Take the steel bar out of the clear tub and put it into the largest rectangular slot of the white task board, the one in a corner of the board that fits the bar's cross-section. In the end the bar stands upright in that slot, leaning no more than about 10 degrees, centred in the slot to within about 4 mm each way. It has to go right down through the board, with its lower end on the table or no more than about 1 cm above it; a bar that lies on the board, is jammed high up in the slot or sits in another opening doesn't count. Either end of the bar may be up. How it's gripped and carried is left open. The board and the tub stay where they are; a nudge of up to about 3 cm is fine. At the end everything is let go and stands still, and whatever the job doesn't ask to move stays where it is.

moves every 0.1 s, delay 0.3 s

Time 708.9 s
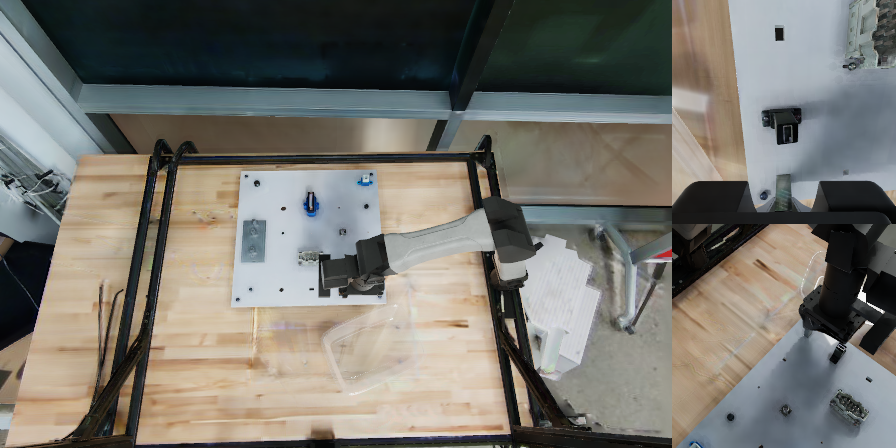C566 R526751322495600508499492600013

R498507499496499496490
R498509499497499497490
R497511500498499497490
R497511500498500497490
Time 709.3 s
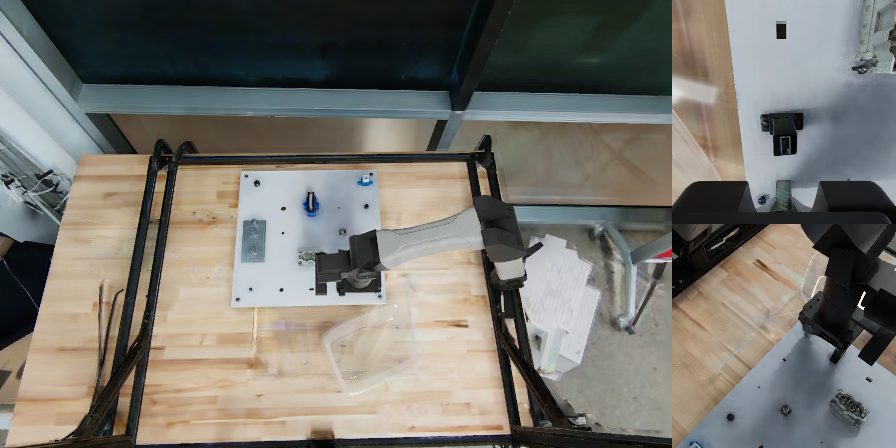C566 R526752322499600502498498600013

R497509500
R497507500
R497506499
R497506499
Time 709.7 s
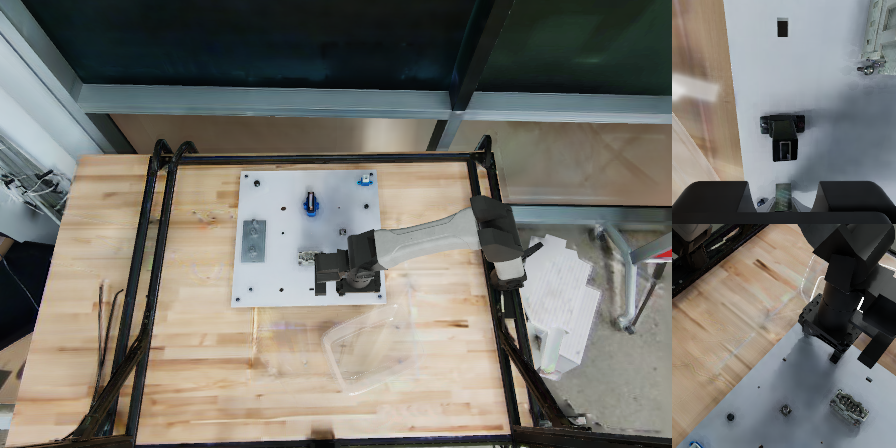C566 R526753322501600501497499600013

R498506499
R498504499
R498501499
R498499499
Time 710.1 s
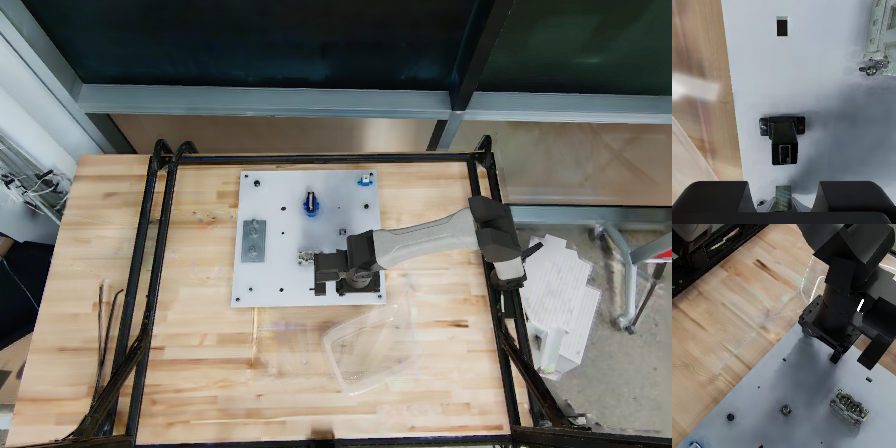C566 R526754322502600501497499600013

hold
hold
hold
hold
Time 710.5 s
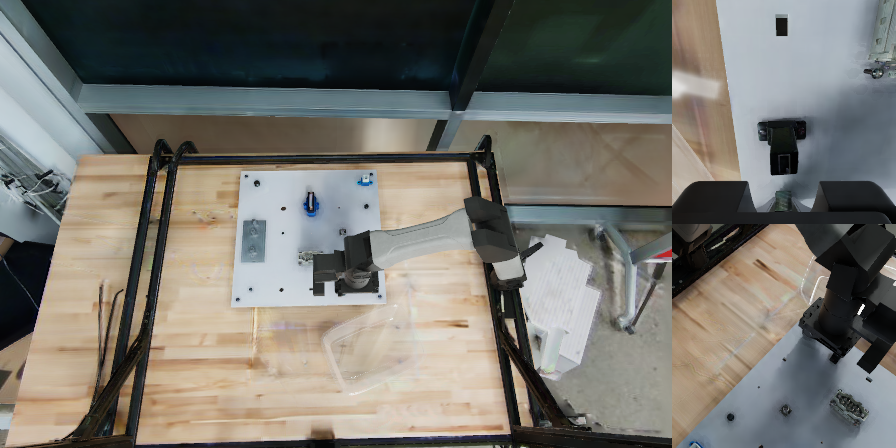C566 R526755323503600501498499600013

R499500500500500501525
R499500500500500501525
R499500500500500501524
hold
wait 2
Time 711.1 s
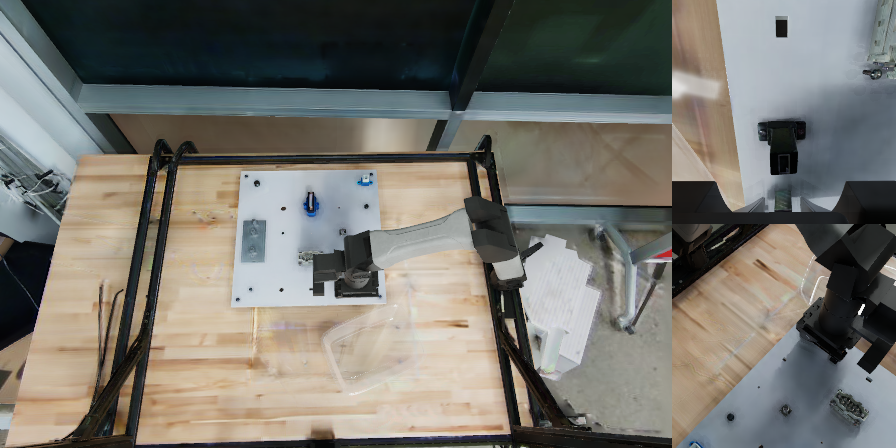C566 R525755323503600501498499600037

hold
R501487500
R501475500
R501453500
R504437500
R509449501
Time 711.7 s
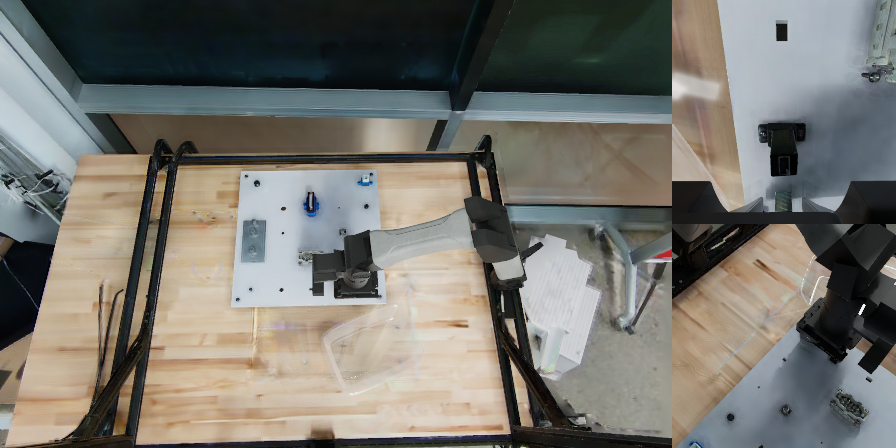C566 R525754322502600501498500600038

R515468501500500496500
R520487501501500494500
R517494501501500494500
R511495501500500496500
